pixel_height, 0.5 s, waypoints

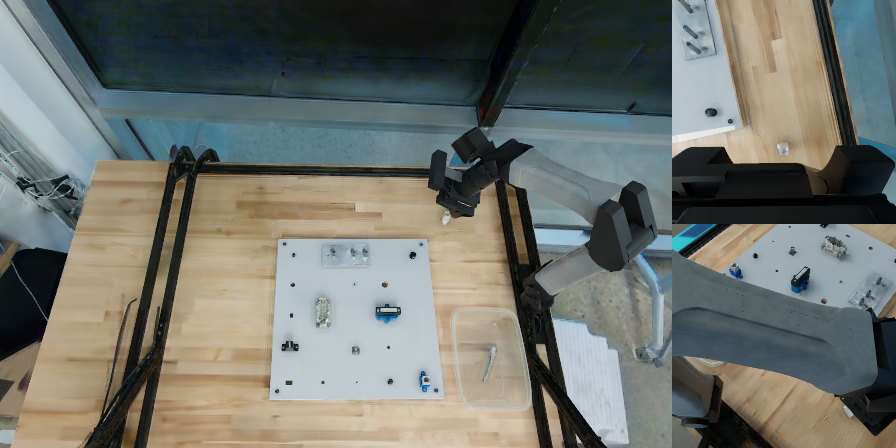R 327 957 517, -34 94 8, 20 -2 98, 49. Camera 1039, 2 90 44, 100 -2 0

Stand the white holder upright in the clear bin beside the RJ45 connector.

R458210067497503499499
